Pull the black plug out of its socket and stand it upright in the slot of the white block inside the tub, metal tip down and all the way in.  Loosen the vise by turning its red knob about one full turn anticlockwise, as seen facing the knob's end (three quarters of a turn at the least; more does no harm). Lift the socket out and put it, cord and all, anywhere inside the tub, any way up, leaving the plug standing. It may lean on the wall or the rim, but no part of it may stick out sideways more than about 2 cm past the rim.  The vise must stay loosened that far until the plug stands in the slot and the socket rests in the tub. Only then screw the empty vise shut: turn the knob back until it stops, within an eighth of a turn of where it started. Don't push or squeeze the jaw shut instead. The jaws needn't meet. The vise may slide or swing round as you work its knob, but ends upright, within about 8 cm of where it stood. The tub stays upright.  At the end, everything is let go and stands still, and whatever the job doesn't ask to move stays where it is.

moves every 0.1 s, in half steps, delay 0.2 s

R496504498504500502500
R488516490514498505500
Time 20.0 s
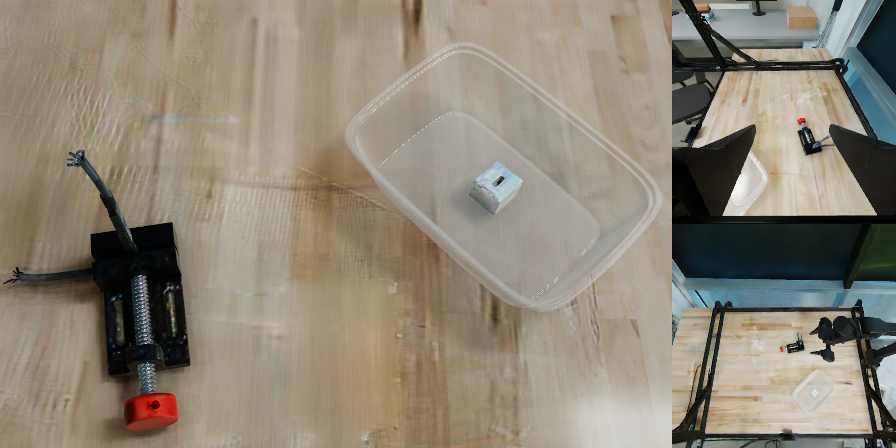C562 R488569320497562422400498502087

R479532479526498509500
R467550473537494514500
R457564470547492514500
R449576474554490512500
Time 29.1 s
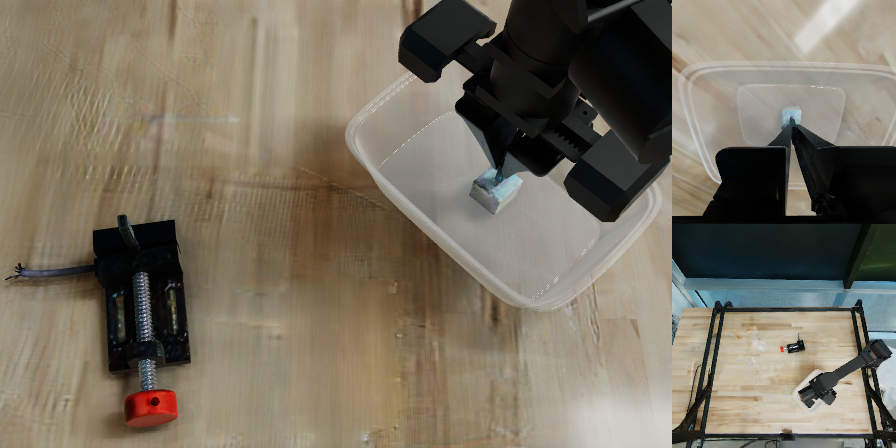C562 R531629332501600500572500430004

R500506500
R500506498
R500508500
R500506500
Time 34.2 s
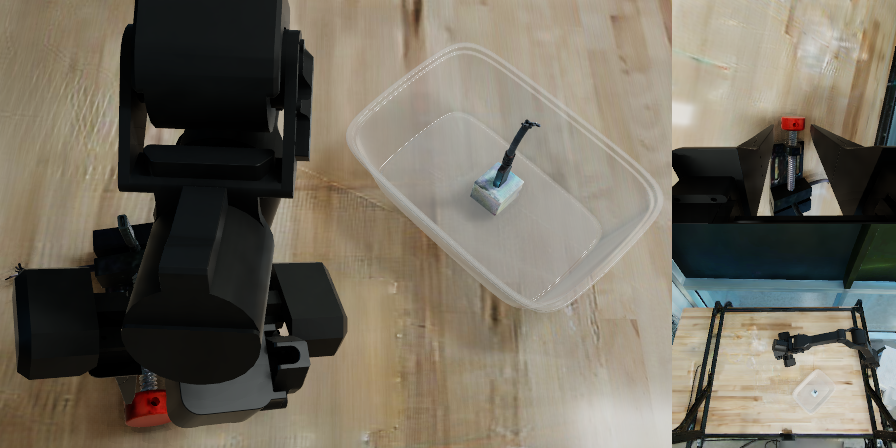C562 R472629288470589467410462478042

hold
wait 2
R500504500498500506500
R500508502498500510500
R496518502497502514500
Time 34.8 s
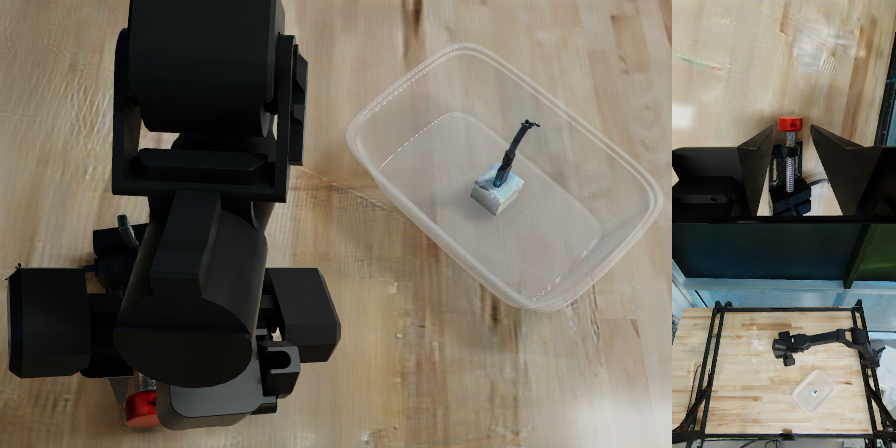C562 R471630288469589467410461480042

R496520498497502514500
R496514498498502510500
R498512498
R494514496
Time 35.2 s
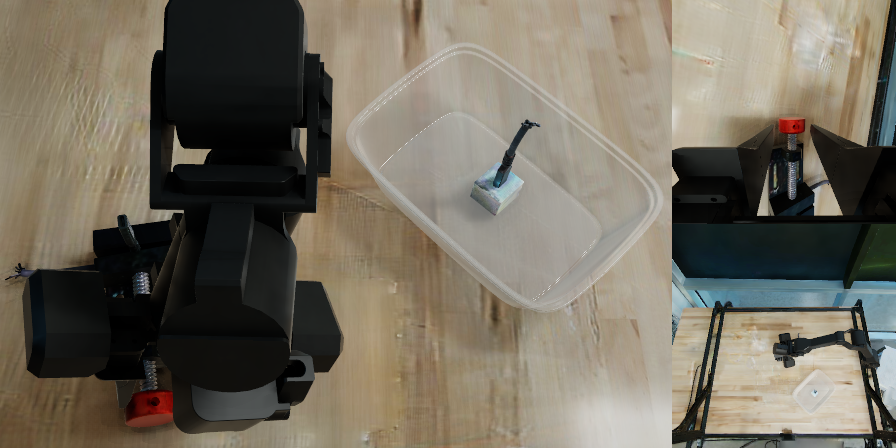C562 R471633288461585466414453481042

R492514494
R496508496
R500502498
R500502500500500500486
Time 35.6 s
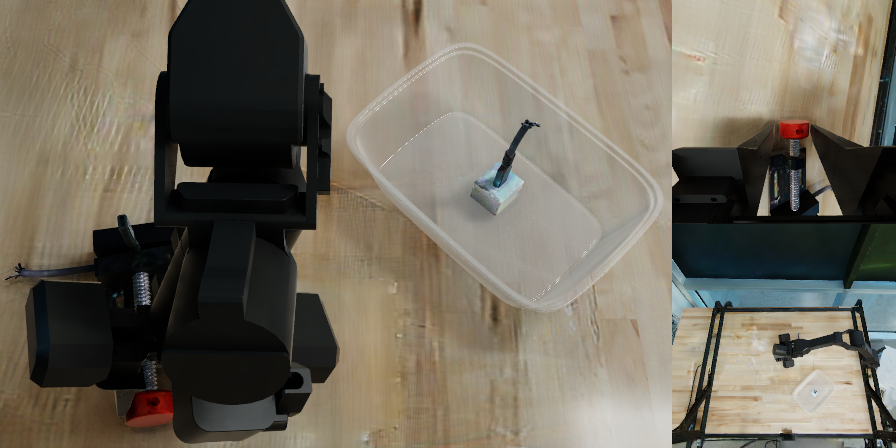C562 R470635287460585466414452482042

R500502500500500498486
R500502500503500482495
R500500500507498468500
R502500500508498460500
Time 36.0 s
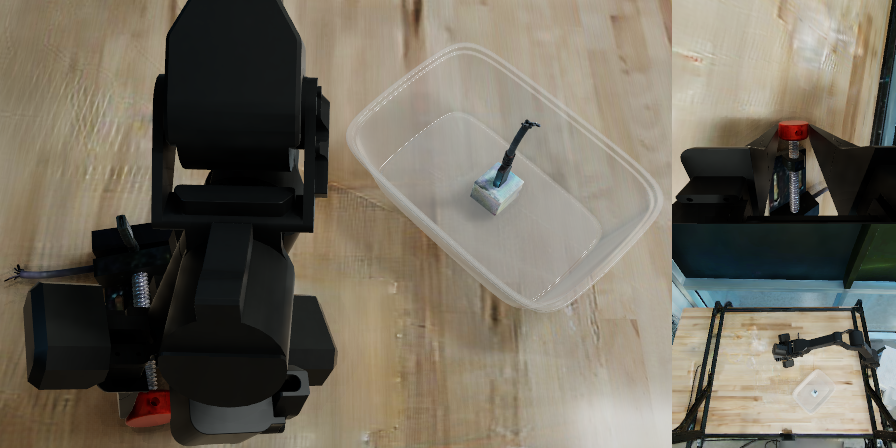C562 R470635287461585466413453482033

R502502500510498460506
R504500500508500458500
R504500502508500458500
R502500502508498460500
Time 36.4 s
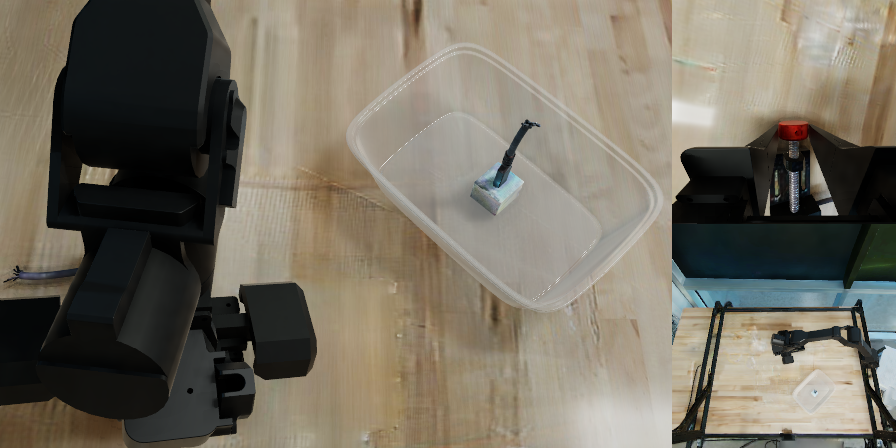C562 R470635287485594471404479480033

R504500500510498460500
R502500500510498460500
R502500500508498460500
R502500500508498460500
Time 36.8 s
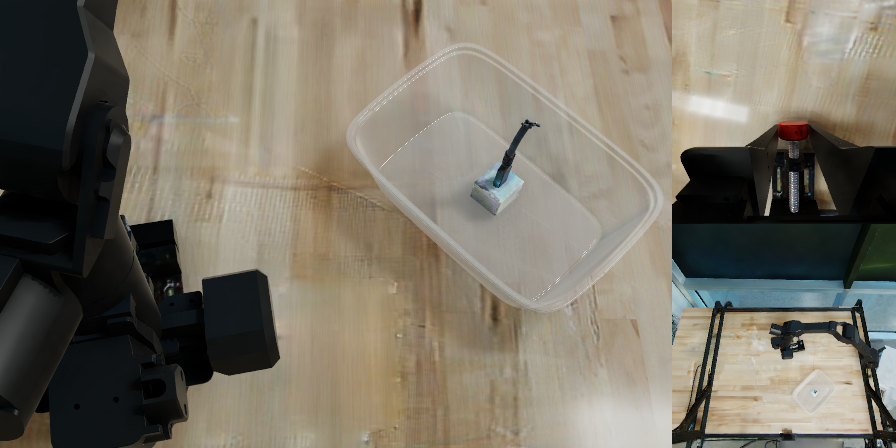C562 R470635287512596476402507480033

R502500500508500460500
R502500500505500476514
R502500500502500494510
R502502500497500518505
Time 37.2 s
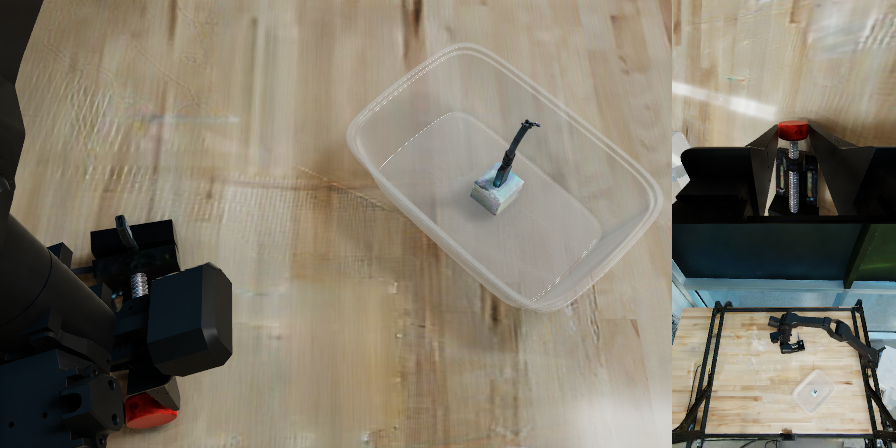C562 R470635287537591481408533482035

R500502500493500532500
R500500500490500540500
R498500500492500540500
R498500500492500540500
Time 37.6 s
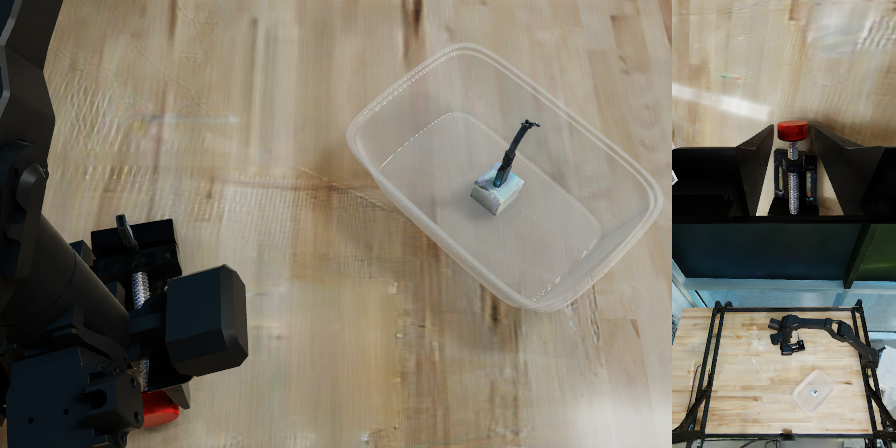C562 R470636287525595479404521480043

R498500500492502540500
R500500500490502540500
R498500500492500540500
R498500500492500540500
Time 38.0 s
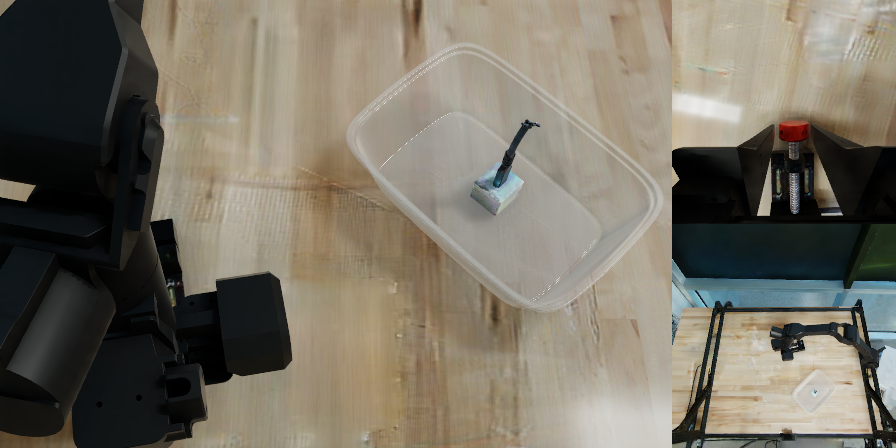C562 R470636287498597474402493480042

R498500500492502540500
R500500500490502540500
R498498500490500540500
R498500502495500524486
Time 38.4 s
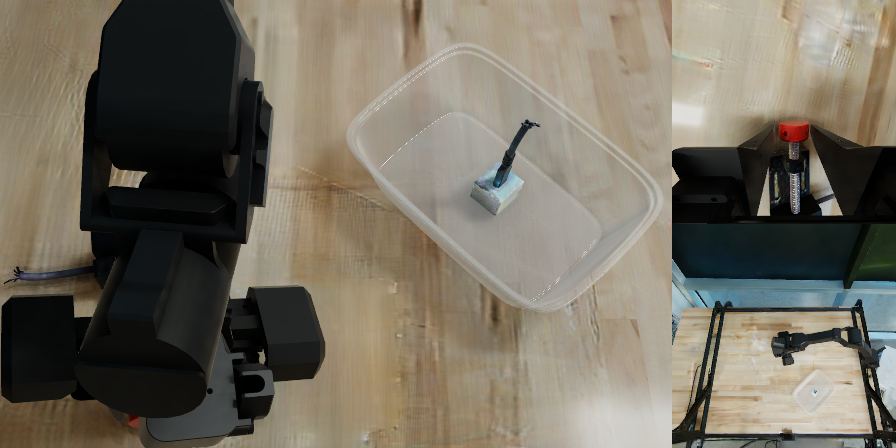C562 R470636287472591468408465481042

R498498500500500506486
R500498500503500482495
R502498500507498466495
R500498500508500460495
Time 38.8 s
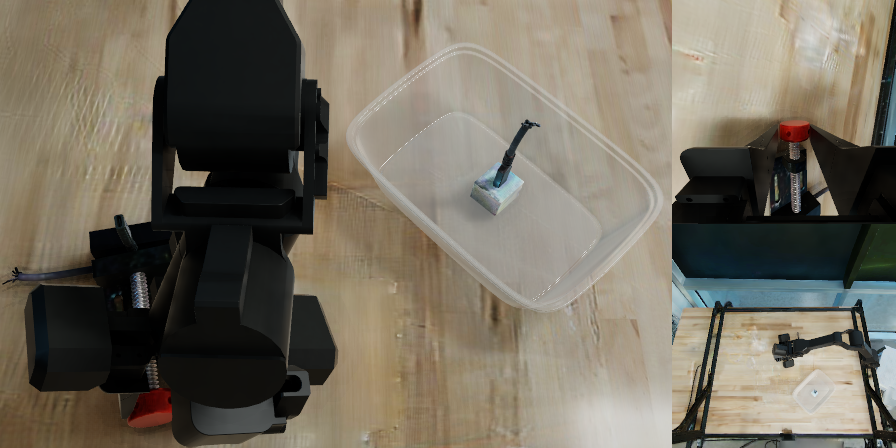C562 R470636287461586466413454481033

R502498500508500460505
R502498500508500460500
R502498500508498460500
R502498500508498460500
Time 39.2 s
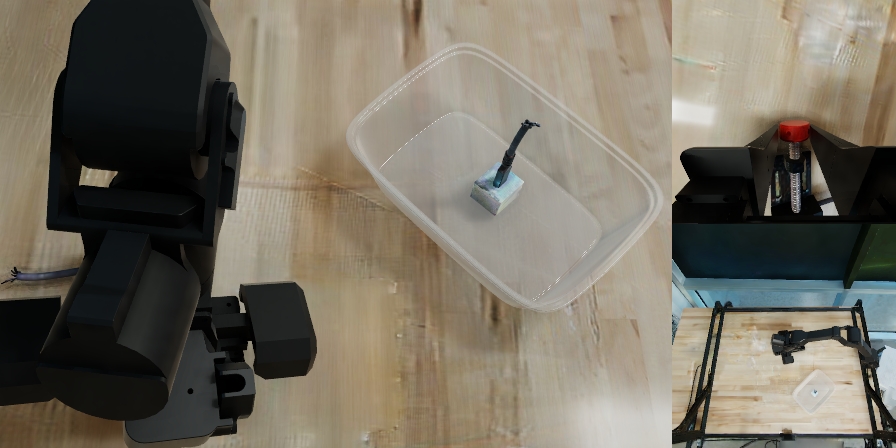C562 R470635287485595471404479480033

R502498500508498460500
R502496498508500460500
R500498498508500460500
R502498500508500460500
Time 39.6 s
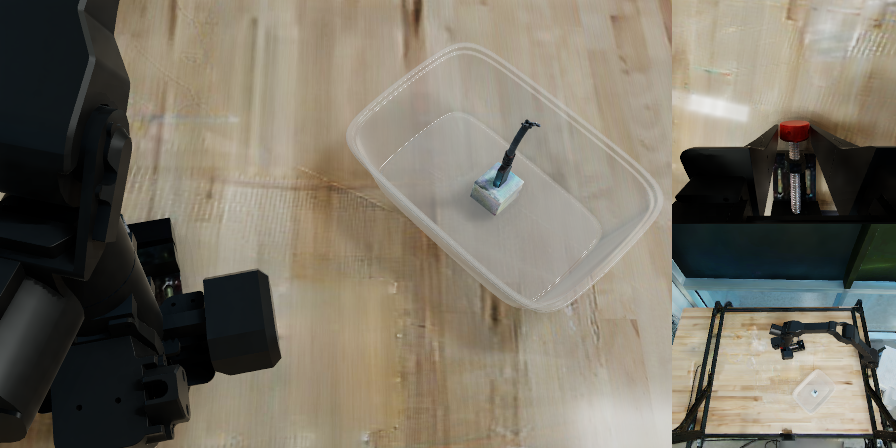C562 R470635287515596478403511480033

R502498500508498460500
R500498500503498476514
R502498498500500494510
R500500498495500518505
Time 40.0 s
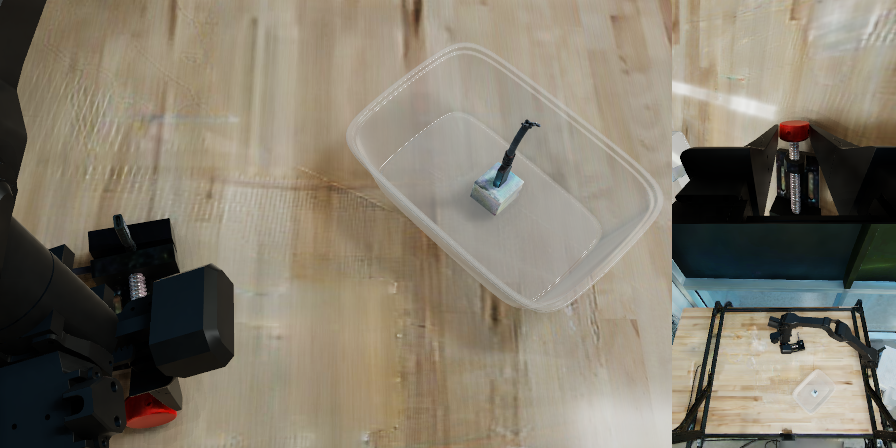C562 R470635287537591482408534482035

R500500500493500532495
R498500500490500540500
R500500500492502540500
R498500500492502540500
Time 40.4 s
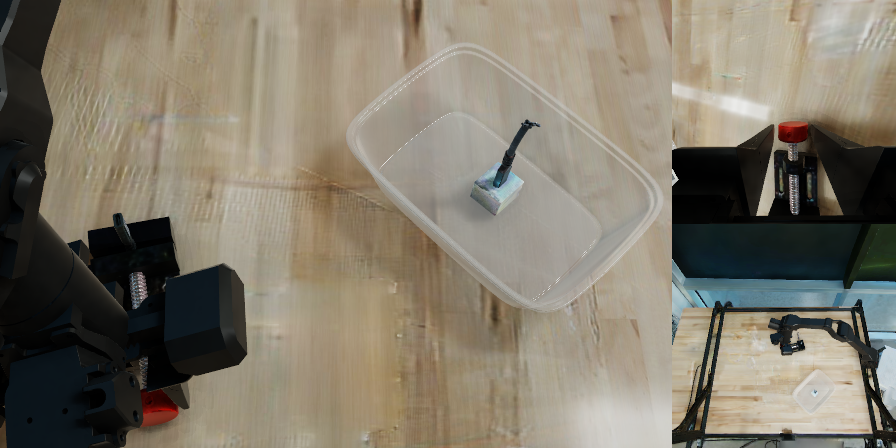C562 R470635287525595479404521480042

R498500500492502540500
R498500500490500540500
R498500500492500540500
R498500500492500540500
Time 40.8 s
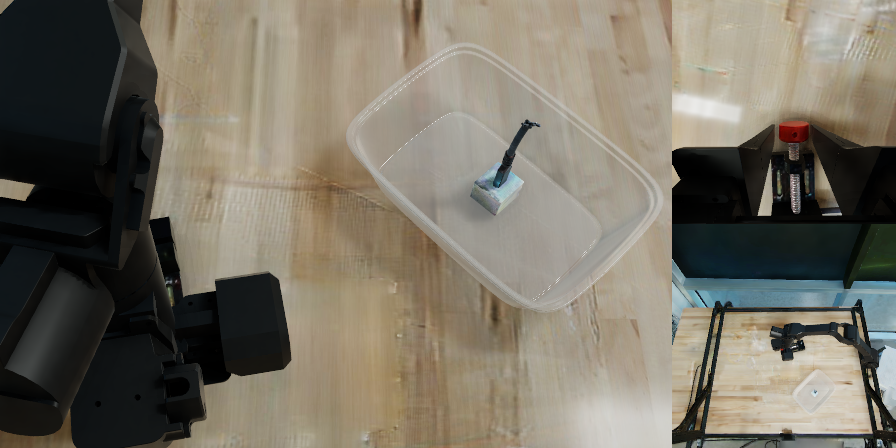C562 R470635287498596474402493480041

R500498500492502540500
R498500500490502540500
R498500500490500540500
R498500500495500524487
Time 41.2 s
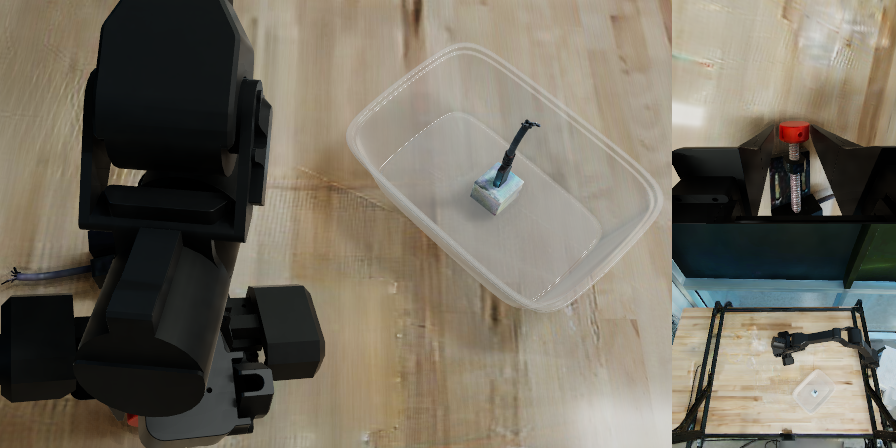C562 R470636287472591468408465481041

R500500500500500508487
R498498500503500482494
R500498500505500468495
R502498500508500460495
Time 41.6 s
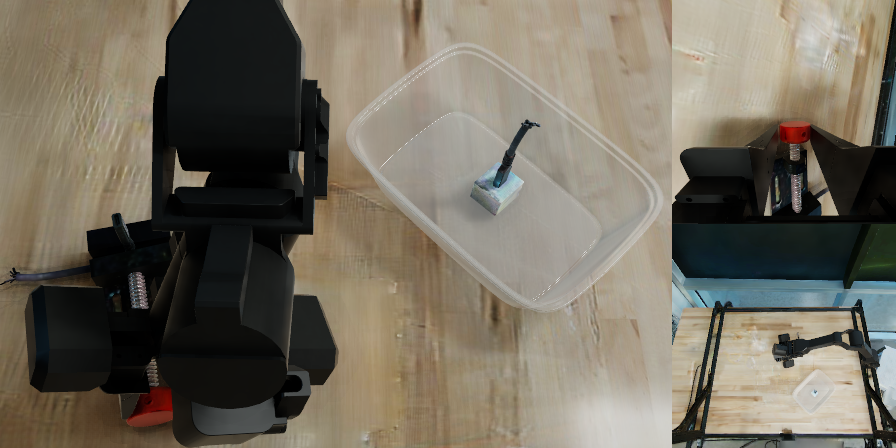C562 R470636287461586466413454481033

R502498500510500460505
R502498500508498458500
R504496500508498460500
R502498500508498460500
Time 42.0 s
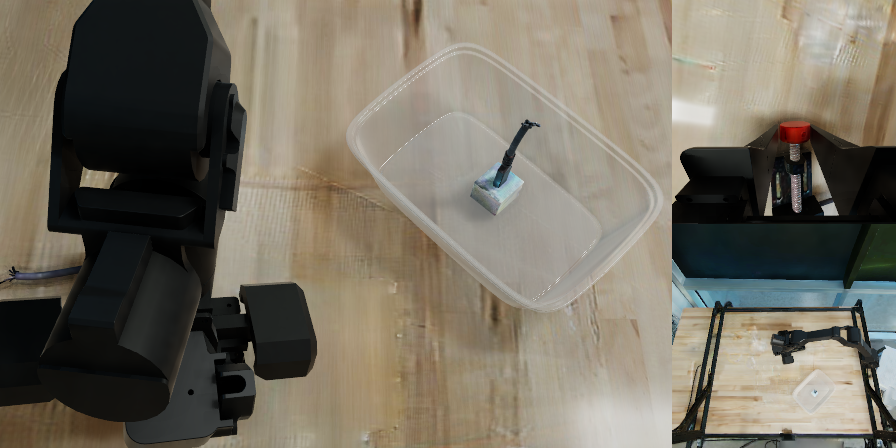C562 R470636287485595471404479480033

R502498500508500460500
R502498498508500460500
R502498498508500460500
R502496500508498460500
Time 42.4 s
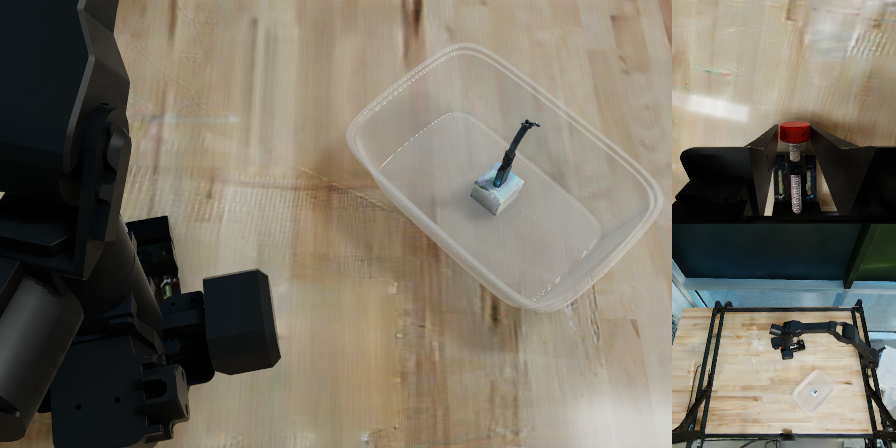C562 R470636287515596478402511481033

R502496500506498460500
R502498500503498476514
R500498498500500494510
R502500498500500502505
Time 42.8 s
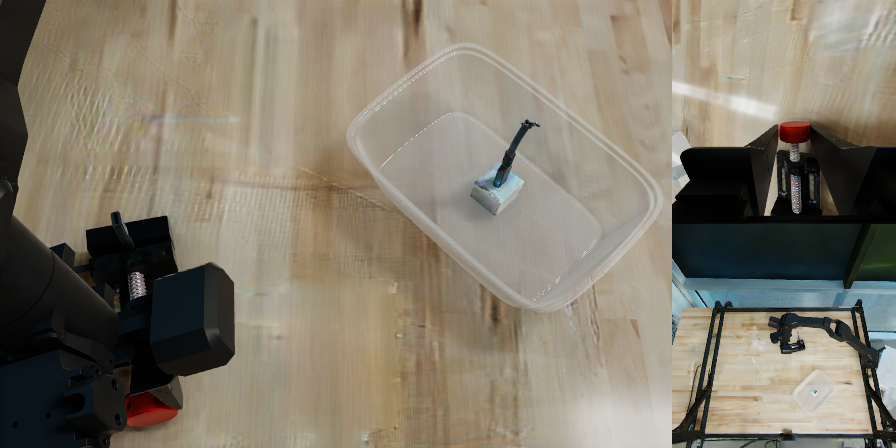C562 R470635287537591482408534482035

hold
hold
hold
hold
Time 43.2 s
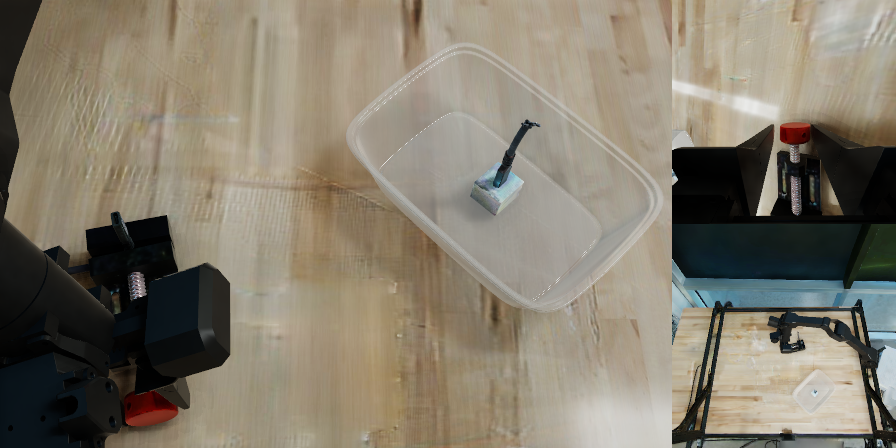C562 R471635287538591482408534481043

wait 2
R498500504497500516500
R500500506493500532500
R498502502492500540500
R500502500492500540500
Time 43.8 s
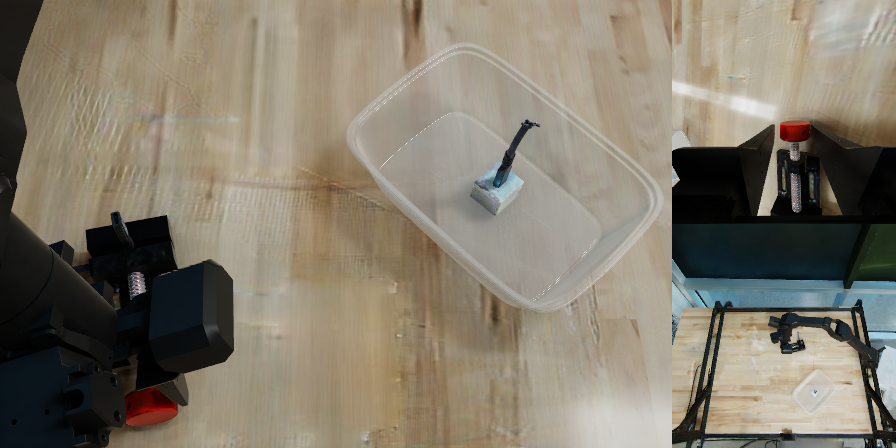C562 R470635288528594480405524481042

R498500500492502540500
R498500498490502540500
R498500498490500540500
R500500500492500540500
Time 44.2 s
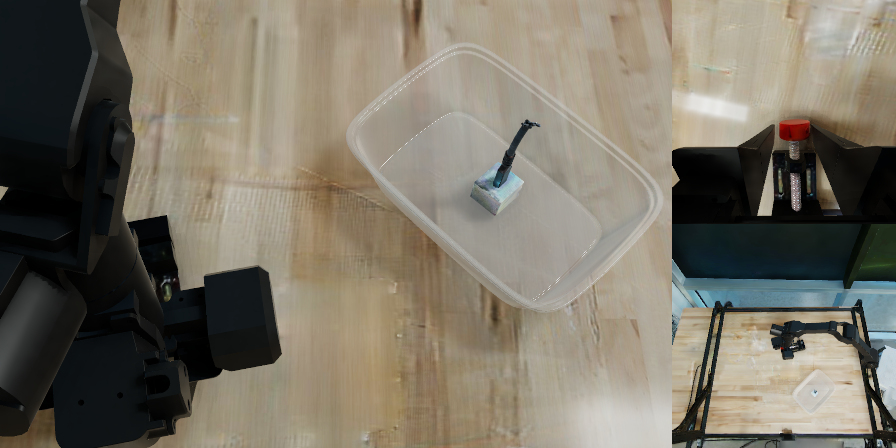C562 R470636288505597475402500480042

R498500500492502540500
R498498498490502540500
R498498498490500540500
R498500500492500540500
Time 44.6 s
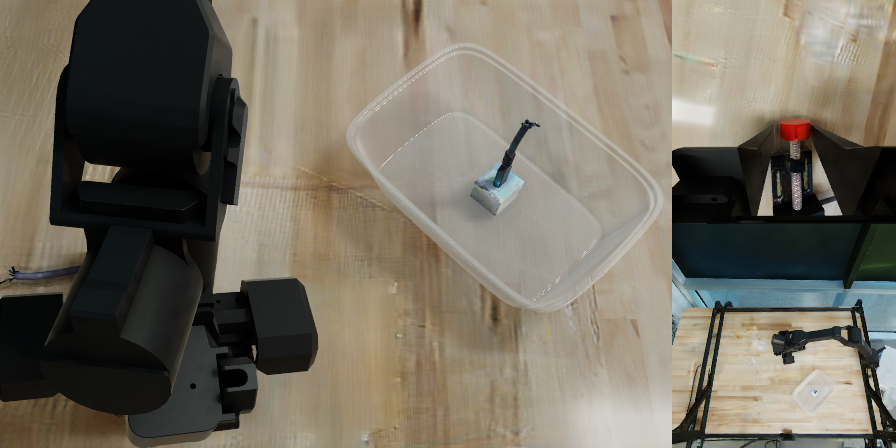C562 R470636288479593470406472480042

R498500500495502524486
R500498500498500506486
R500498500503500482494
R502498500507500468495
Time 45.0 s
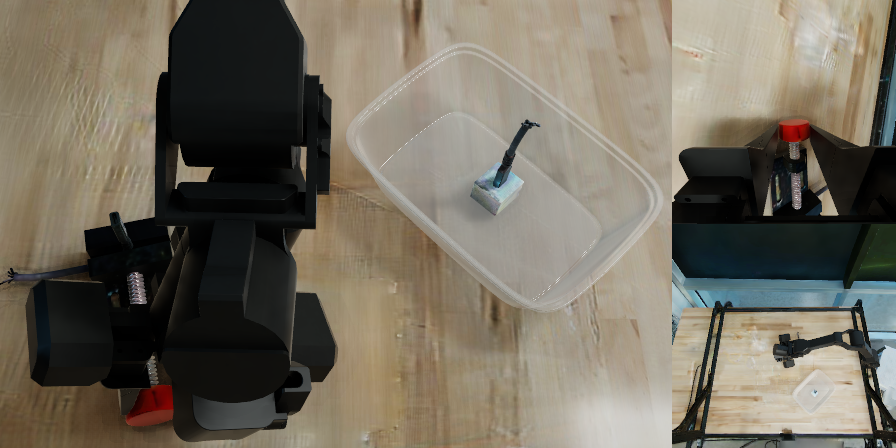C562 R470635287460585465414452482034

R500498498508500460495
R502498498508498460505
R504498498508498460500
R502498498508500460500
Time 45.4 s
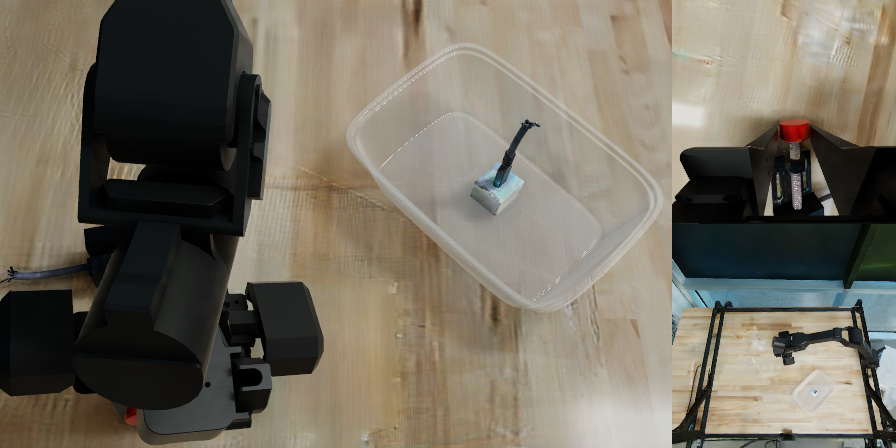C562 R470636288479593470406472480033

R502498500508500460500
R502498498508498460500
R504498498508498460500
R502498498508498460500
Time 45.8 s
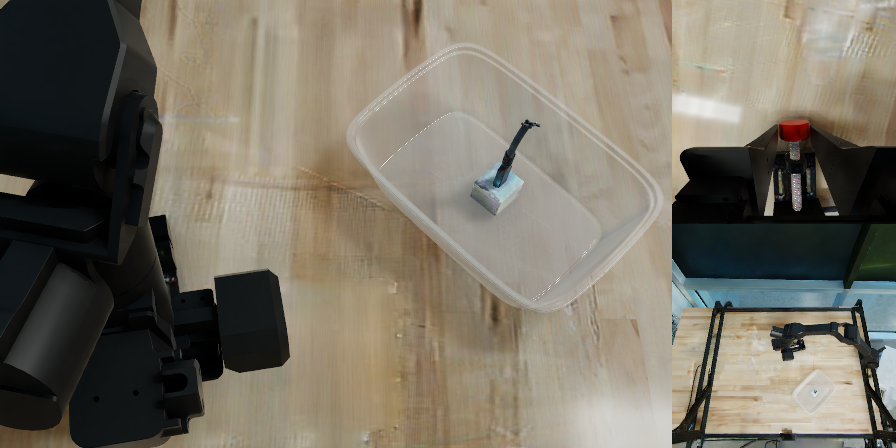C562 R470635288505597475402500480033

R502498500508498460500
R502496498508500460500
R500498500505500476514
R500498498500500494510
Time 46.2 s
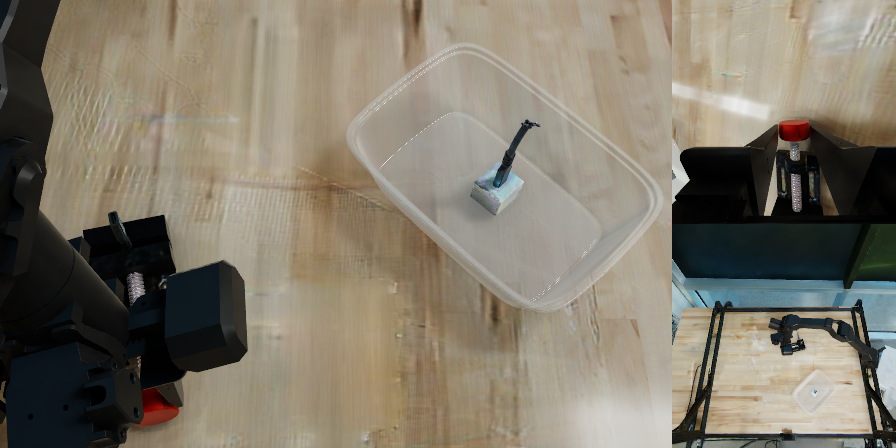C562 R470635288532593481406528481033

R502500498495500516505
R500500498493500532495
R498502500492500540500
R500500500492500540500
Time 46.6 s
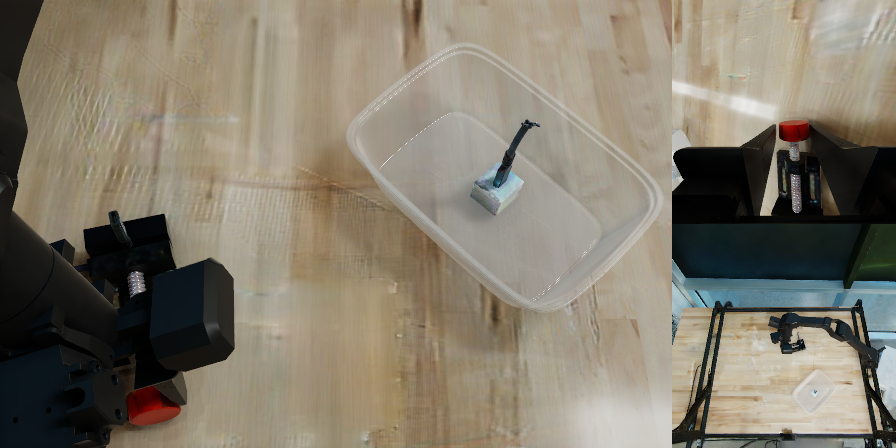C562 R470635287532593481406528481041

R498500500490502540500
R498500500490502542500
R498500500492502540500
R500500500492500540500
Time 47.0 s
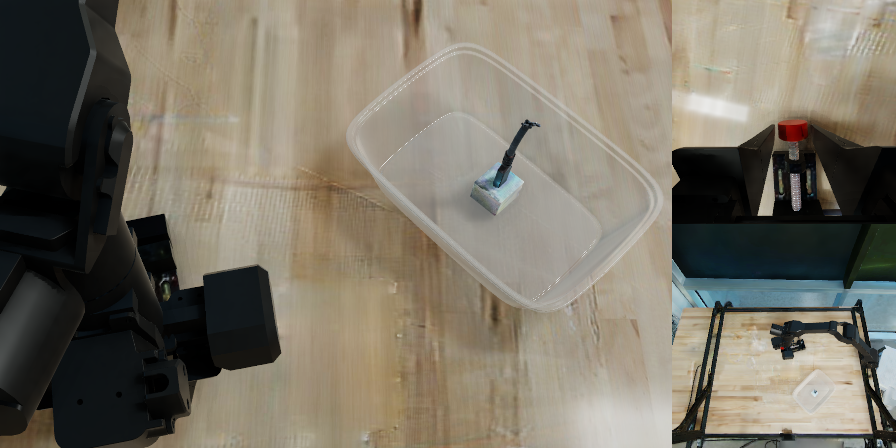C562 R470635288505597475402500480041

R498500500492502540500
R496502498490502540500
R498500498490500540500
R498500500492500540500
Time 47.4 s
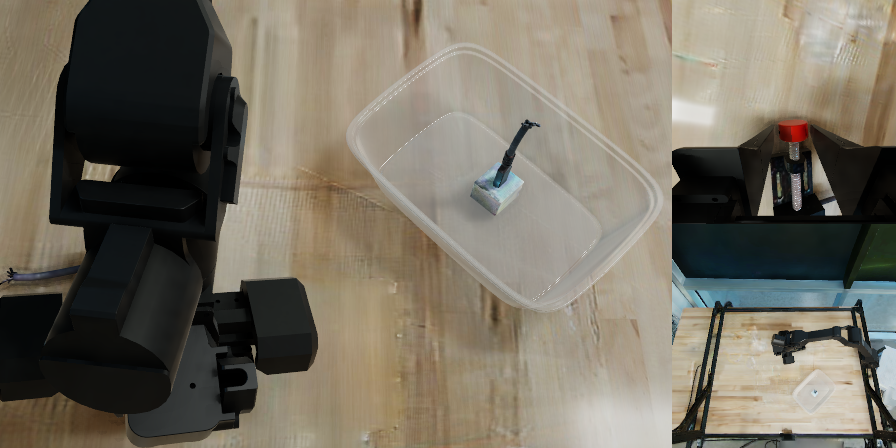C562 R470635288478593470406472480041

R498500500497502524486
R498498500500502506486
R500498500503500482494
R500500500505498468495
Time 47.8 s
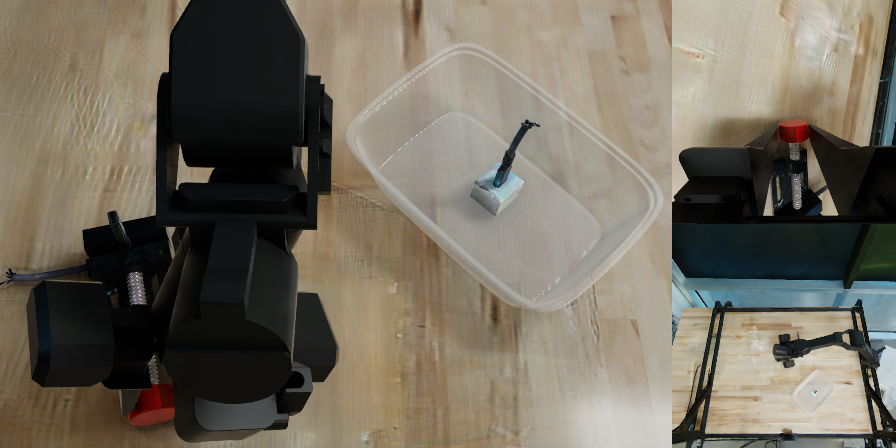C562 R470635287460585466414452482034

R500498500508500460495
R502500500508500460505
R502500500508500460500
R502498498508498460500
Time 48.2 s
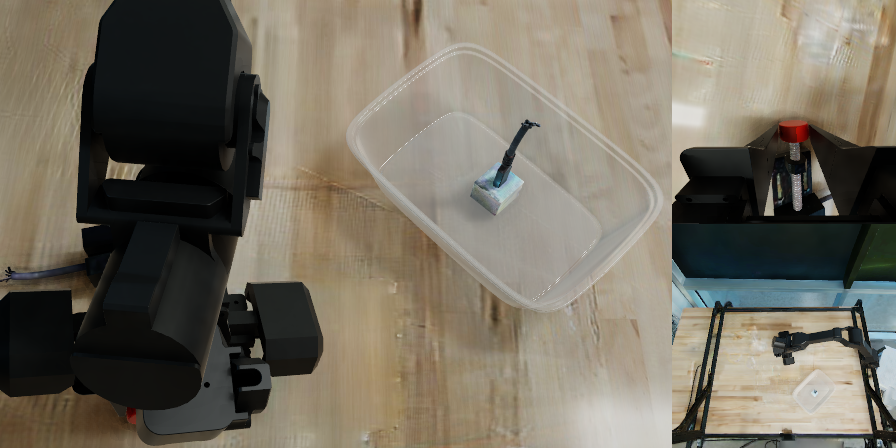C562 R470635288479593470406472480033

R502498498508498460500
R500498498508500460500
R502498498508500460500
R502498498508498460500
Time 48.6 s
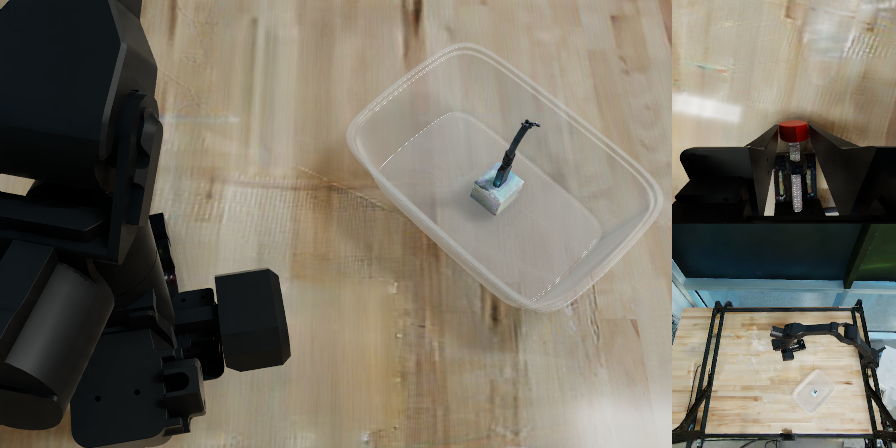C562 R470635288505597475402500480033

R502498500508498460500
R502498500508498460500
R502498500505500476514
R500498498500500492510
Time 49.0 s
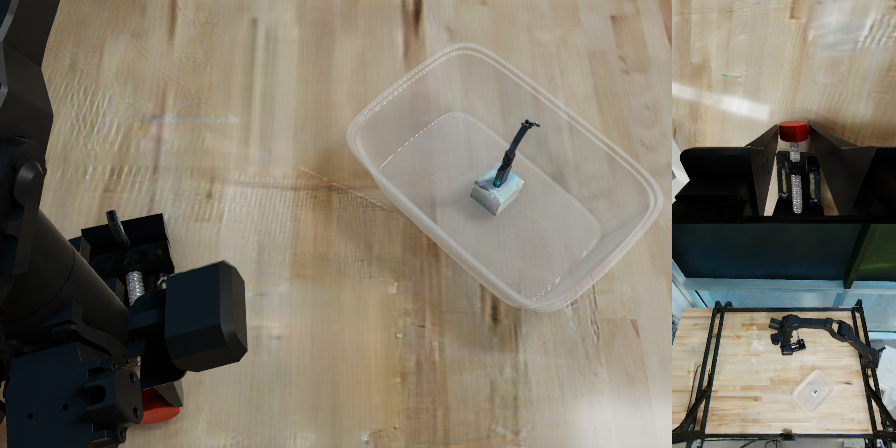C562 R470635288535592482407532481033

R500500498498500502505
R500500500500500500495
hold
hold
